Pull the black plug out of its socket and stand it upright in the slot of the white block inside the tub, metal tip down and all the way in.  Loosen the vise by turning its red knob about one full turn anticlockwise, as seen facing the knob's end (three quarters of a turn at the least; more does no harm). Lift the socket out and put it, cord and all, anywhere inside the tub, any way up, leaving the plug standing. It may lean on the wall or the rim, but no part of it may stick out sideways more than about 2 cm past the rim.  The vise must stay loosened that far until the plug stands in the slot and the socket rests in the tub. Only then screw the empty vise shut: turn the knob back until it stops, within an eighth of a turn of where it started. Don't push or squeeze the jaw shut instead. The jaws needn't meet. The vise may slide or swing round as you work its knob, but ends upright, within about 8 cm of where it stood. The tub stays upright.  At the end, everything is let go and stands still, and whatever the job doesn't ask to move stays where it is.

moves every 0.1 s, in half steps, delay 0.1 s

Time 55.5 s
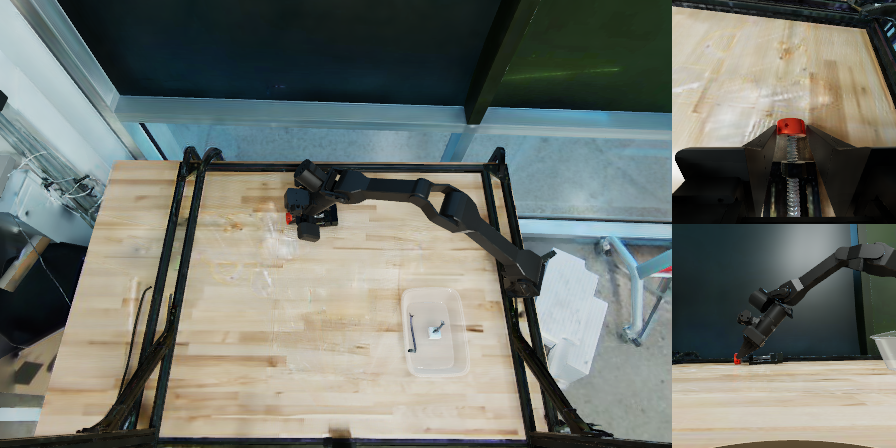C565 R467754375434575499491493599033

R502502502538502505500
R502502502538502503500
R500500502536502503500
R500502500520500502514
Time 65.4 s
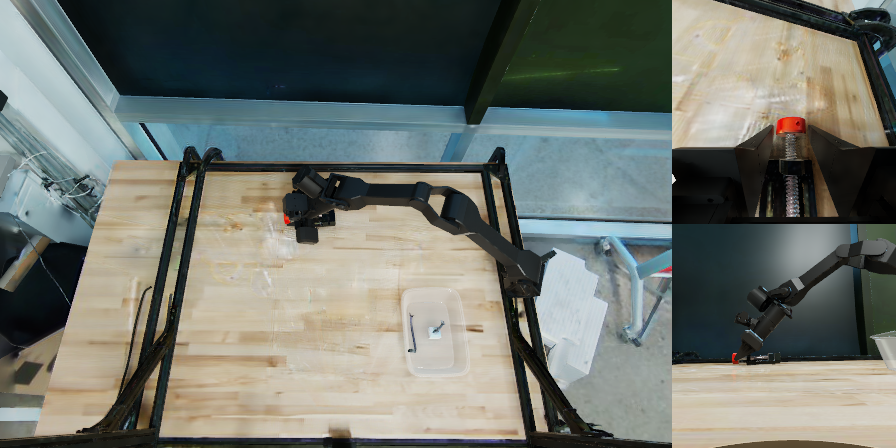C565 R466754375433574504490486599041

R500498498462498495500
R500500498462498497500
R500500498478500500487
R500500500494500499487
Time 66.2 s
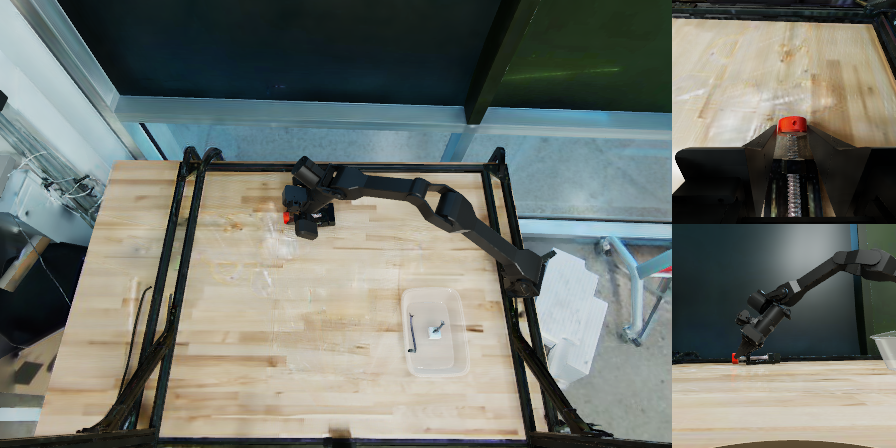C565 R466754375434575494490500600033

R502502500536502503500
R502502500538502503500
R502500502538502503500
R500500502538500505500
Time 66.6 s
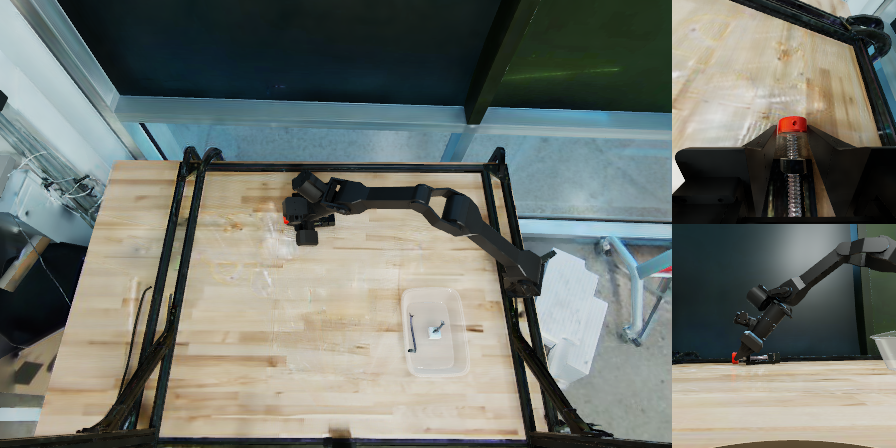C565 R466754375433573514491474596033

R502502502520500502514
R502504500504500499509
R502500500484500499500
R500500500470500498500
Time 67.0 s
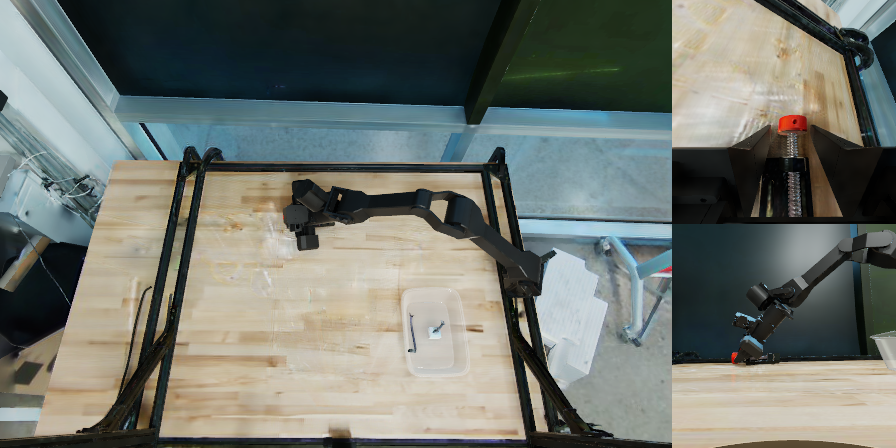C565 R466754375432570521490463592042

R500500498462500497500
R500500498462498495500
R500500498462498495500
R500500498462498497500
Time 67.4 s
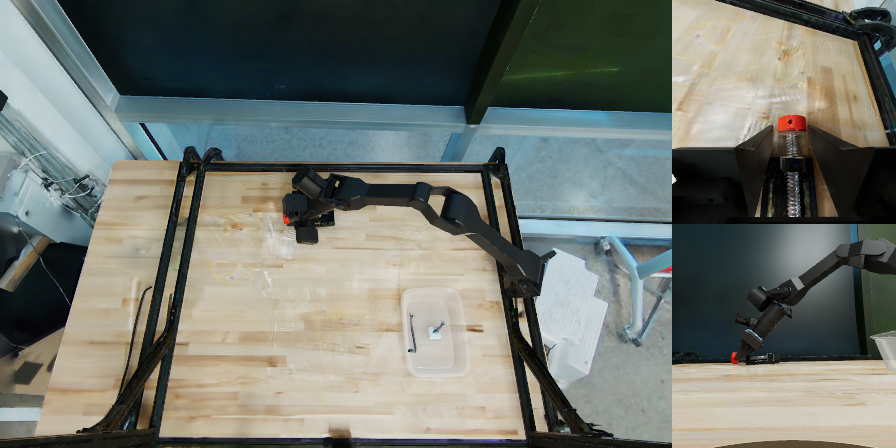C565 R466754375433574506490483598040

R500500498462500497500
R500500498462500497500
R500500500478500498487
R500500500494500499487
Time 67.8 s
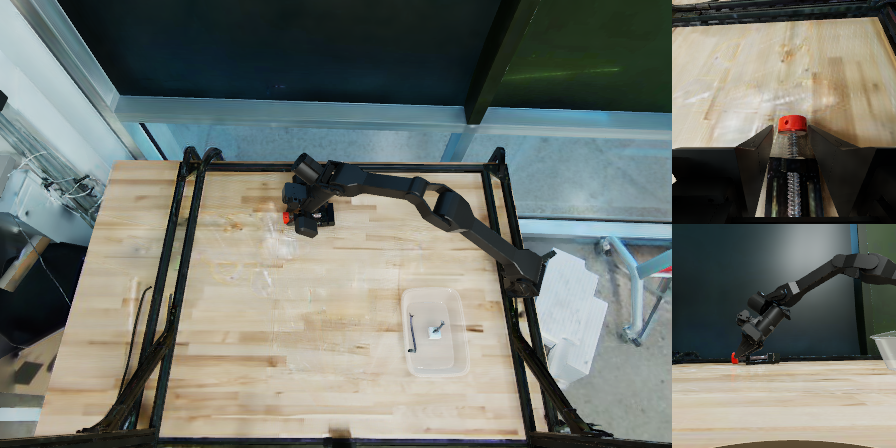C565 R466754375435575486490510599040

R498500498516500501494
R500500500532500504495
R500504500538500503495
R500502500538500503505
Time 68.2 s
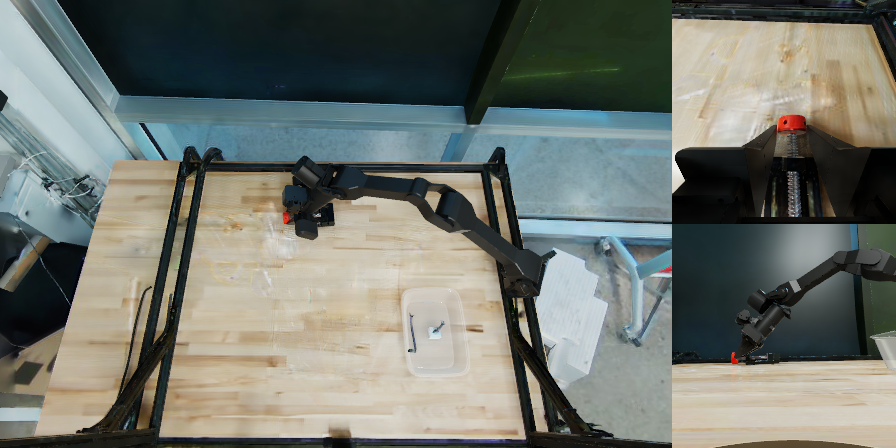C565 R466754375435575491490503599033

R502502502538502503500
R502502502538502503500
R500502500536500503500
R502502500536500503500
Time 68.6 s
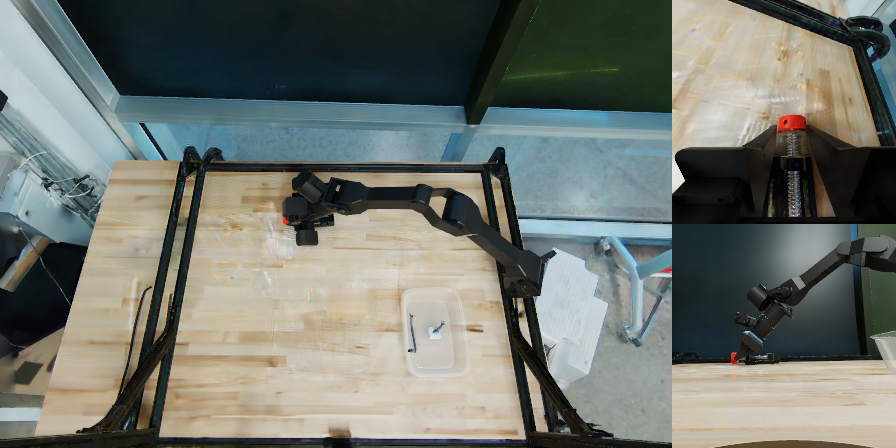C565 R466754375432572514491473596033

R502502500522500502514
R500502500506500501509
hold
hold
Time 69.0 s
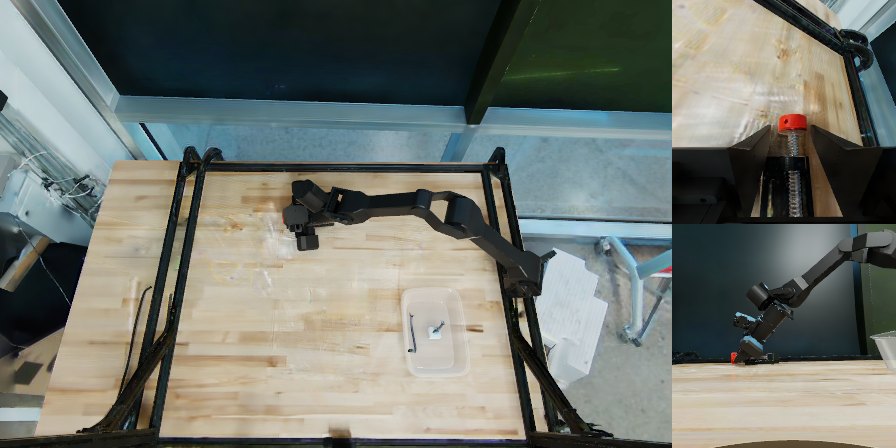C565 R466754375432569522490461592042

hold
hold
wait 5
R496498499492500501500
R492500499484500499500
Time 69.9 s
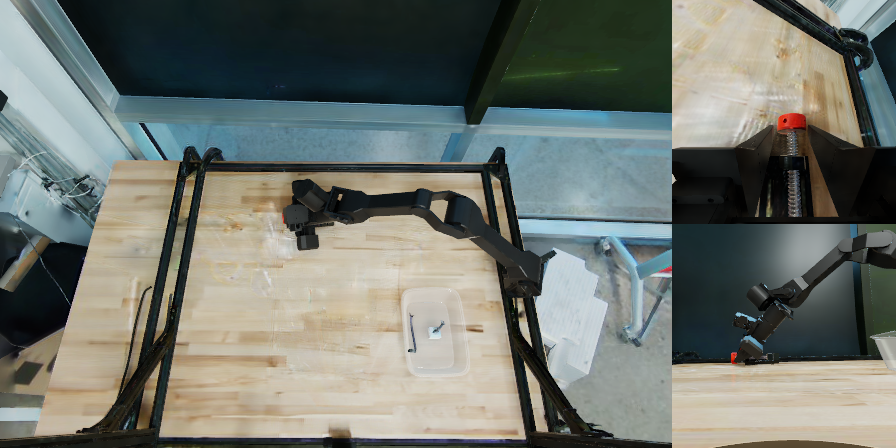C565 R466754375432570522491461592040

R492500501480502498500
R494500501484502499500
R496500497476500500500
R498502498467498500500
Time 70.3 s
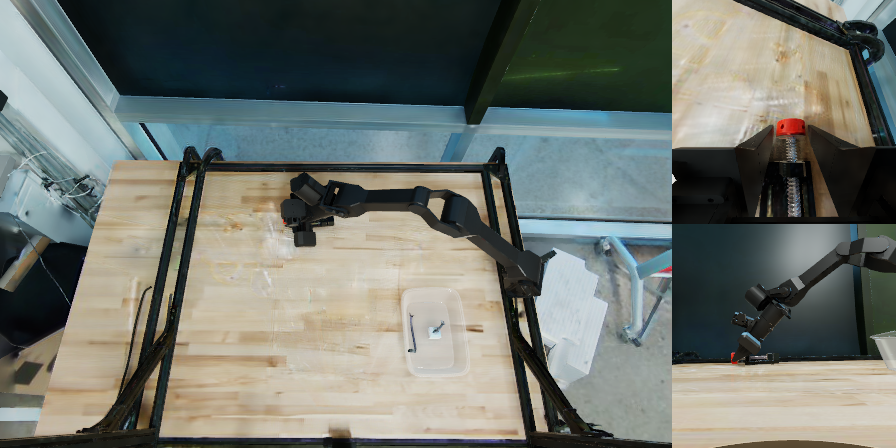C565 R464754375432572514491474596040

R502500500464500499500
R502500502464500499500
R500498500464498499500
R500500498464498499500
